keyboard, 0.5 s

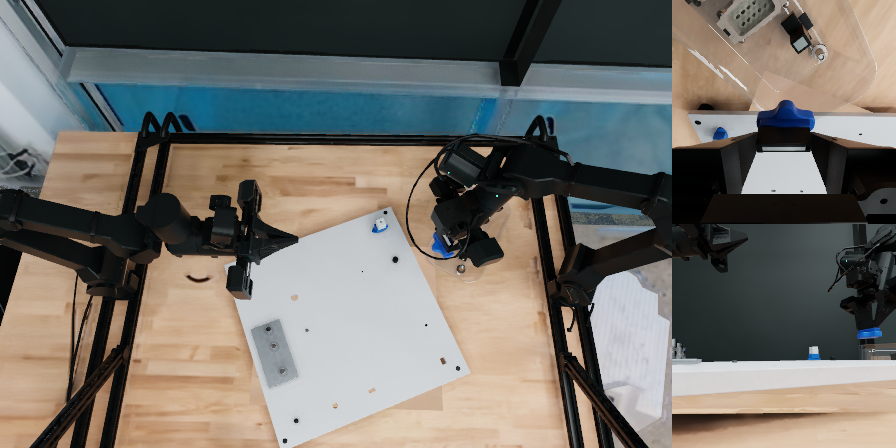R 209 899 382, -35 92 -15, 38 -1 -92, 47. Camera 1014, -1 91 42, 100 1 0

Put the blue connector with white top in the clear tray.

> d13 f40 w4 x13
